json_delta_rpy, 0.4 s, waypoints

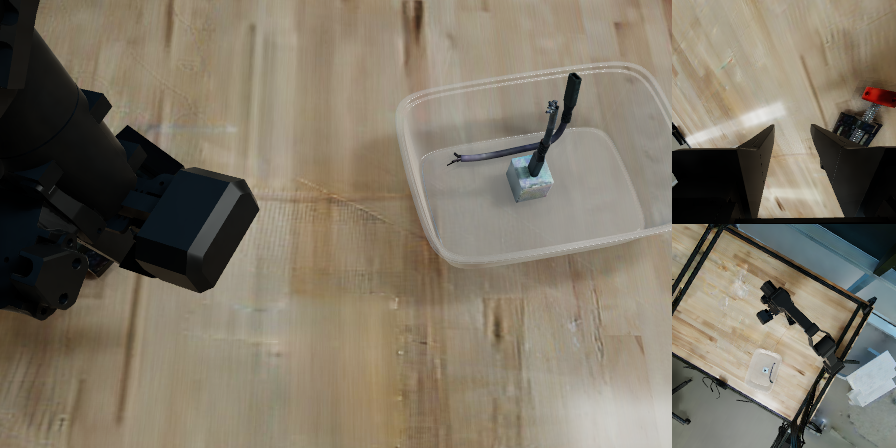R 401 -77 85, 13 27 -95, -40 -86 -30, 42. Camera 615 33 552, -46 1 -89, 0 100 2

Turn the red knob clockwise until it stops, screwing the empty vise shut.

{"arm": {"position": {"x": -16.3, "y": -111.5, "z": -30.6}, "rotation": {"roll": 5.8, "pitch": -2.6, "yaw": -11.8}}}
